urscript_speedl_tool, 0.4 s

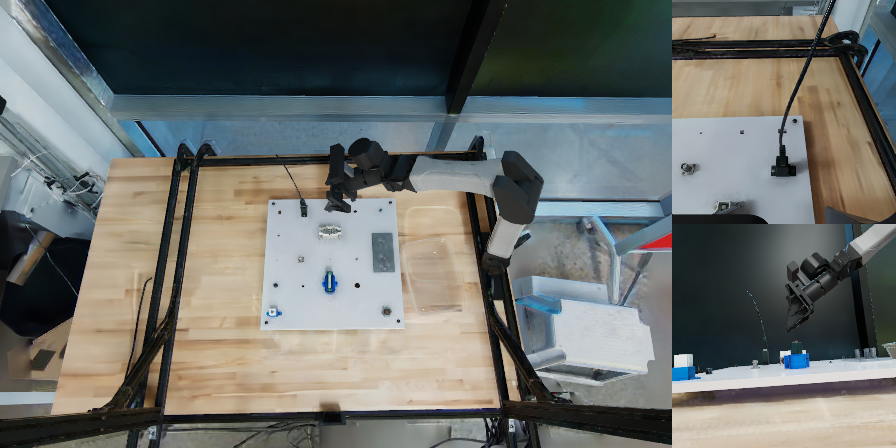R -25 945 484, -84 54 2, 2 0 100, 74. Camera 1078, -1 92 39, 100 1 0

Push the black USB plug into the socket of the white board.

halt
